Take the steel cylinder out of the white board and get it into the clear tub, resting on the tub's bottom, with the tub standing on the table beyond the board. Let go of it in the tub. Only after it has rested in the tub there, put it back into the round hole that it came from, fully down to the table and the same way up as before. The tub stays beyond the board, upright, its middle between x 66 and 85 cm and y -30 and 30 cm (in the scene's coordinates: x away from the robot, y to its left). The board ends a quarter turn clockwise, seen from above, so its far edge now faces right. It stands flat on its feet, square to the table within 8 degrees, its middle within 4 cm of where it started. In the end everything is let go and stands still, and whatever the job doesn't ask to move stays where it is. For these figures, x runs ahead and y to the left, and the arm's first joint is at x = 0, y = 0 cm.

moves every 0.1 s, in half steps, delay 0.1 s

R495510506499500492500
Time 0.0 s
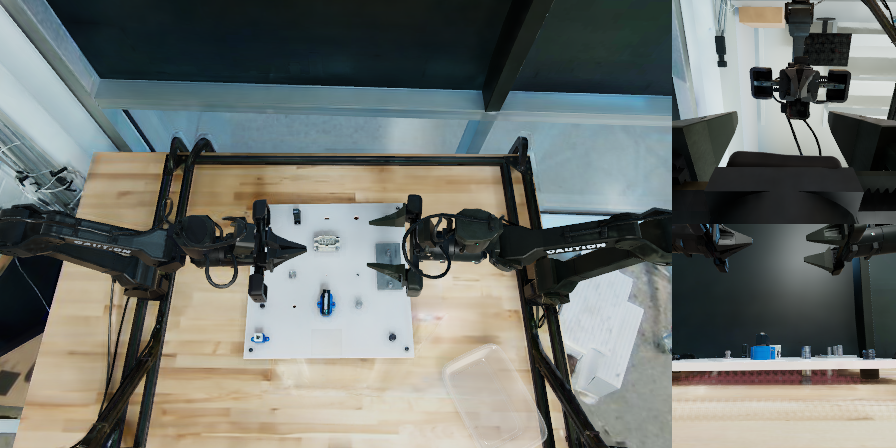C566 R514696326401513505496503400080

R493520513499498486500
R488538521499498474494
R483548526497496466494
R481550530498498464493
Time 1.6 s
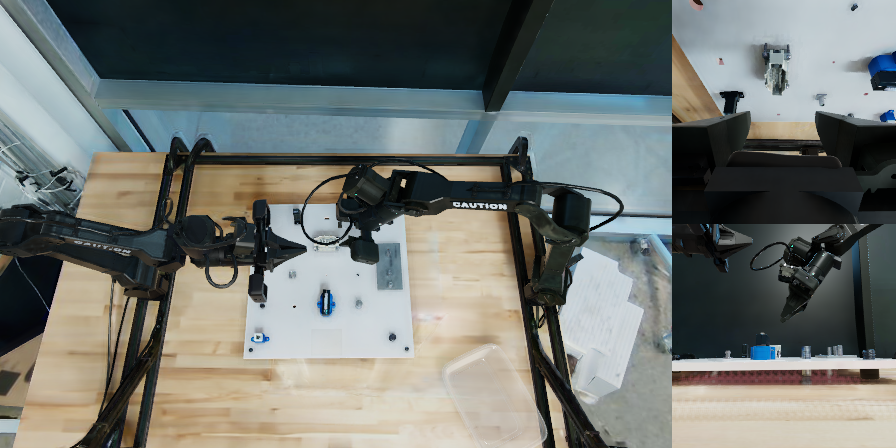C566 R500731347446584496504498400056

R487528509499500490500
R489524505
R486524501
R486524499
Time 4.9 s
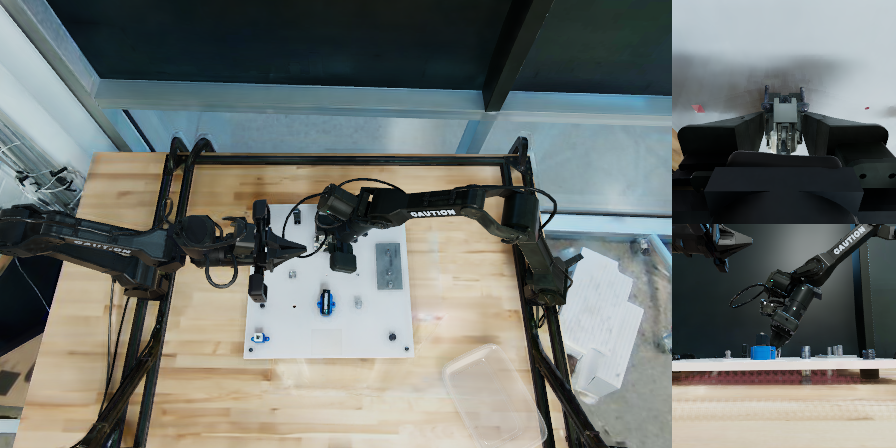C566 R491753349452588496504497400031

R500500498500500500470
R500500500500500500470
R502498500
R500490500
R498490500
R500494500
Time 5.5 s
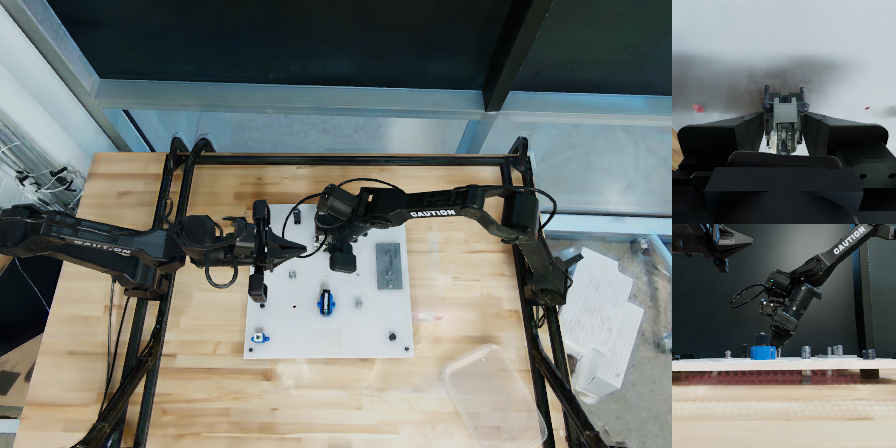C566 R491753349453588496504497400031

R498494498
R498496500
R500494500
R500494500
R498496500
R498496500
R498494500
R506494501500502502490
R516494504500504502490
R529496507500508500490
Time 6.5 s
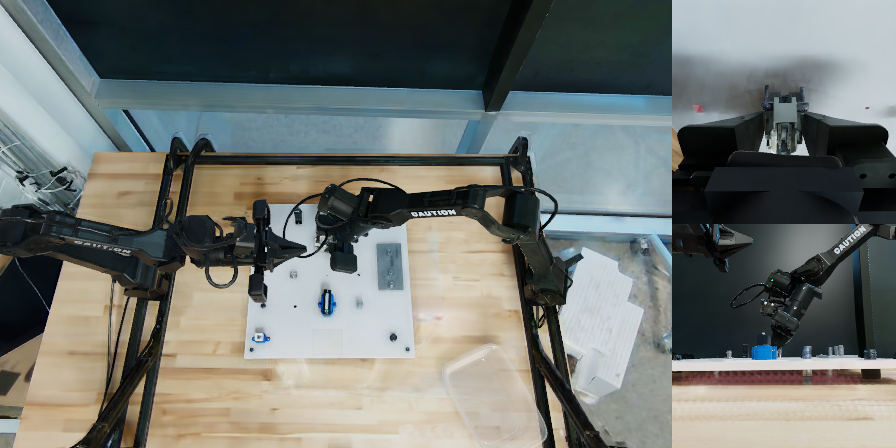C566 R492753349453588496503497400031

R537496510502512500490
R525496507502508500490
R521494506500508502490
R523494508500510502490
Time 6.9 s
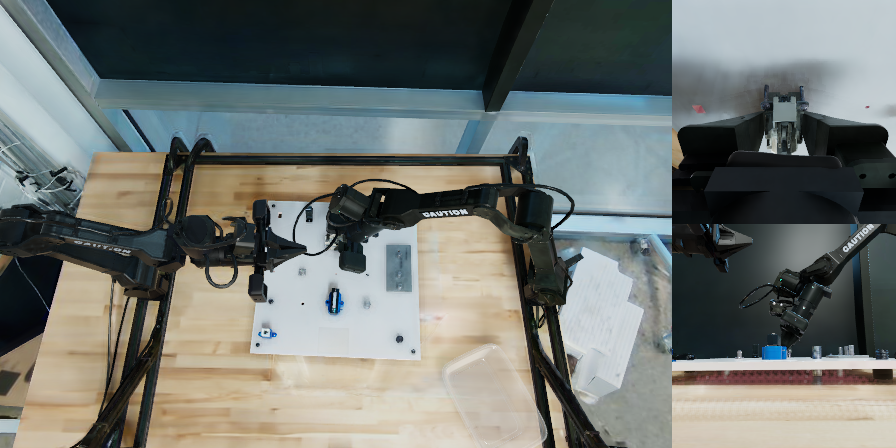C566 R498753349453588499497497400031

R525494509500510500490
R514494505
R510494505502504502490
R512494505
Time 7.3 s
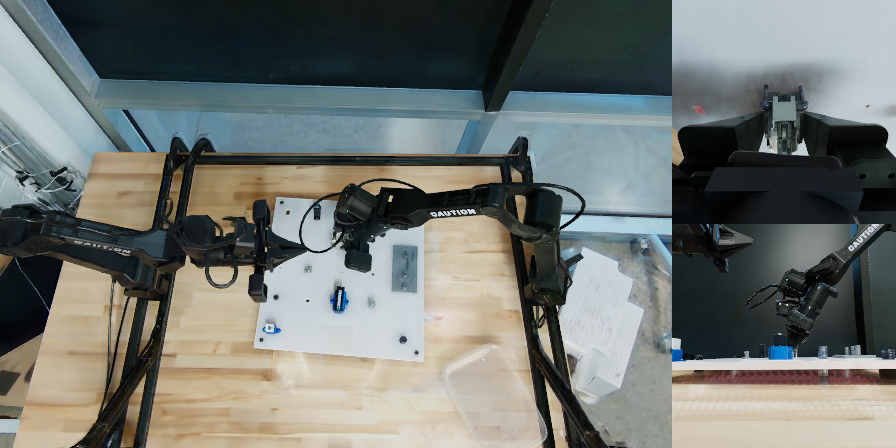C566 R502753350454589501492497400031

R512494503502504502490
R510494505502506502490
R510494505
R510494505500504500490
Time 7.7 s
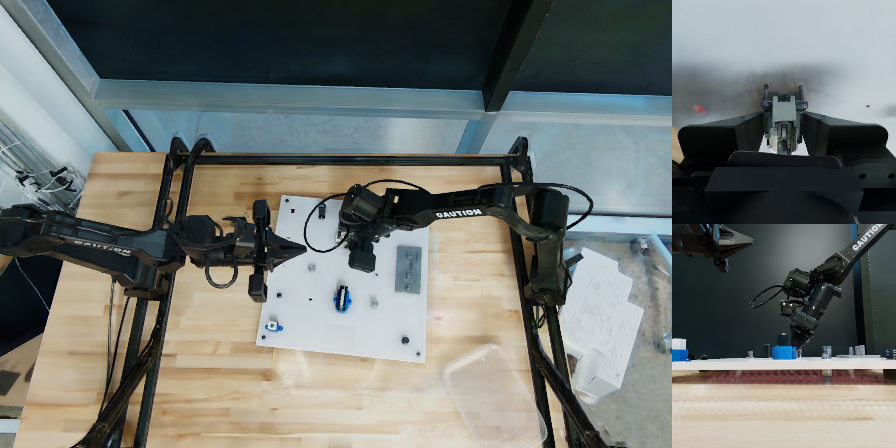C566 R505753351453588502490497401031

R507494507
R504494504
R500494504
R498494502
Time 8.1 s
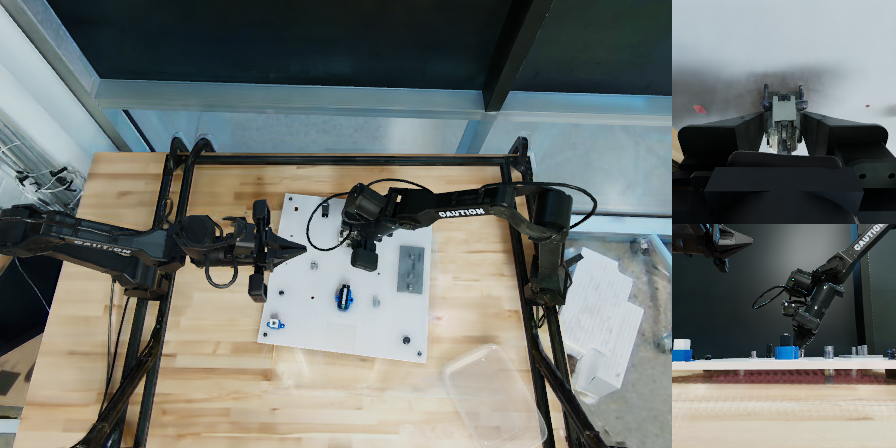C566 R506753351454589503488497401031

R498492502
R498494502
R498494502
R498494502
R498494502
R498492504502502502520
R498494502502502502520
R496492502502500502517
hold
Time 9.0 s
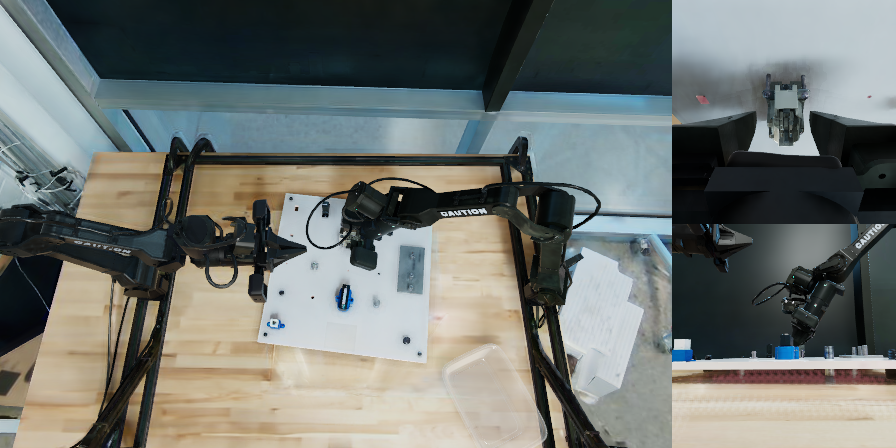C566 R505751352452588504487498401048

hold
R502504498
R502504498
R508480501
R512456501
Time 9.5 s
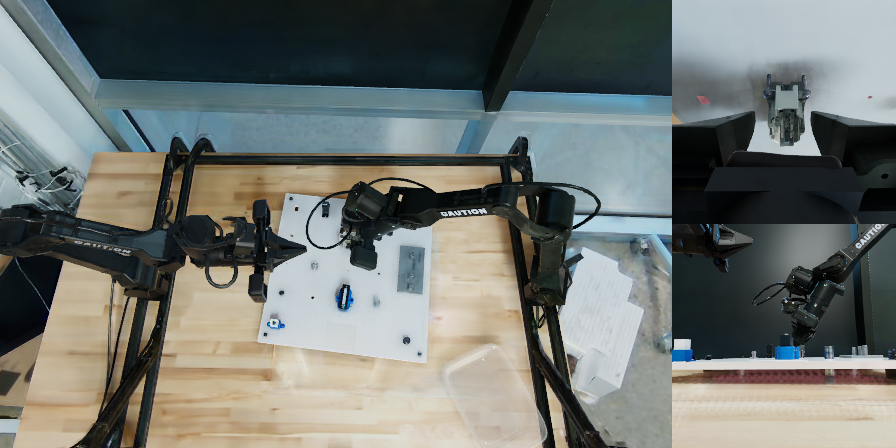C566 R506750352452588505487498401049

R524432486498494500500
R533418471496486500500
R535444451494474499500
R533476437492466499500
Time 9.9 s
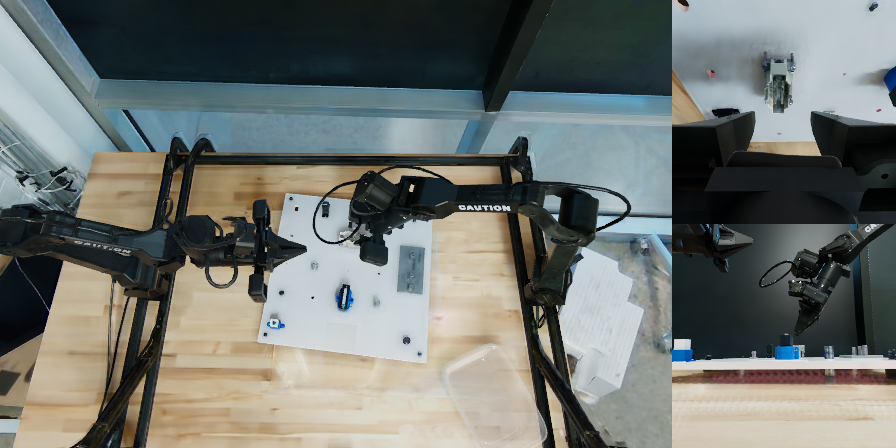C566 R511737348452588500493496400049

R520500458494476497500
R520500460494476497500
R523500448494470497500
R531500435492462497500
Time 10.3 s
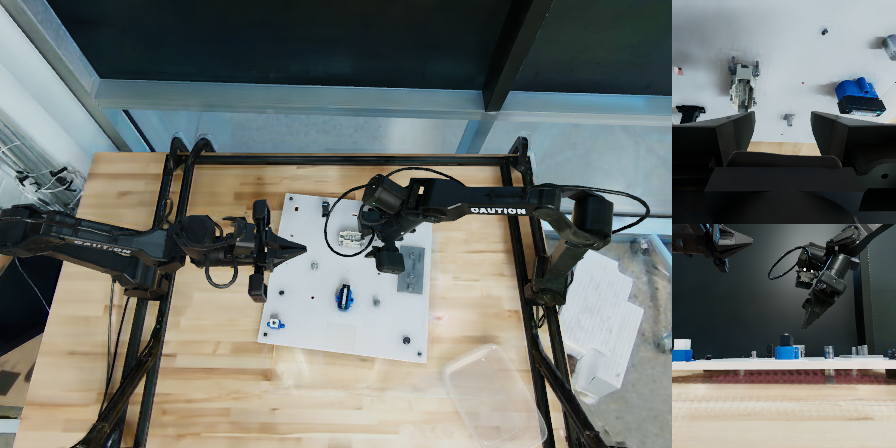C566 R515735339454588487512492401049

R531502435492462497500
R528500439492462497500
R528500439492462497500
R528502441490462497500
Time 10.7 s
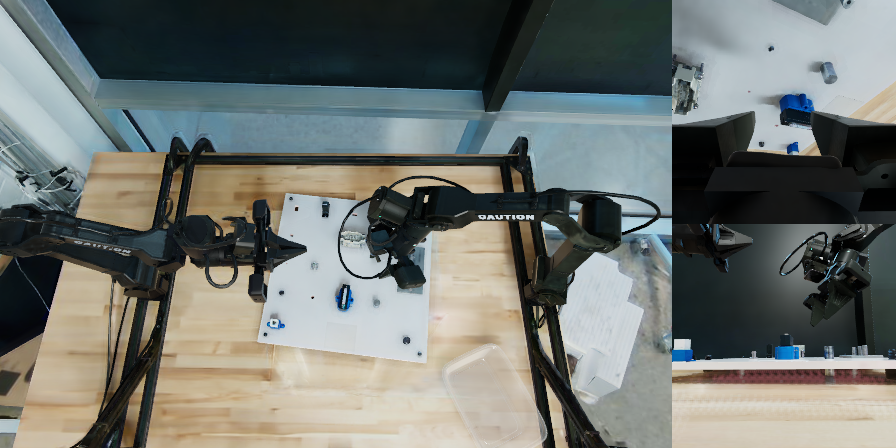C566 R521735327461588471538486408049

R528500443492462497500
R528500443492462497500
R528500443492462497500
R528500443490462497500
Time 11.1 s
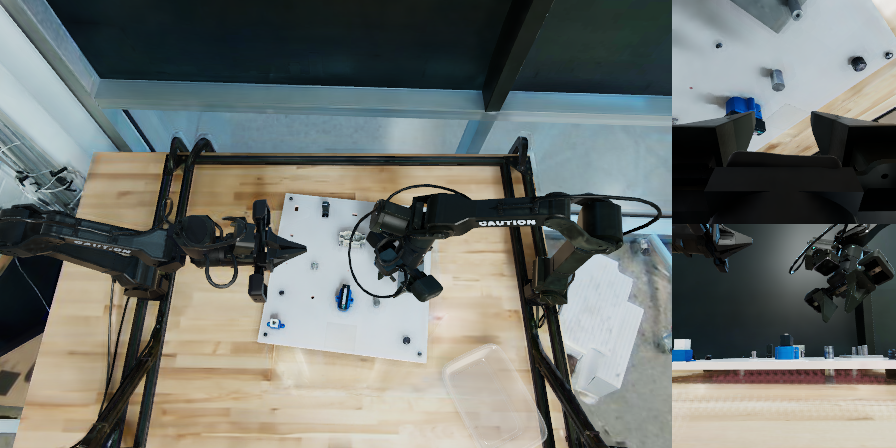C566 R527735315472586457560481422049

R526498444492462497500
R526500444492462497500
R528500445492462497500
R528500447492462497500
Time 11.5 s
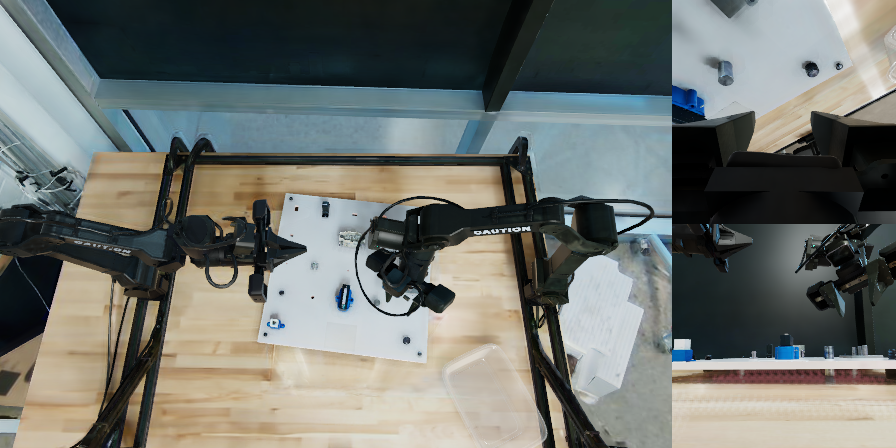C566 R533734303489583446579475445049

R528500447492462497500
R528500447492462497500
R528500445492462497500
R528500445490462497500
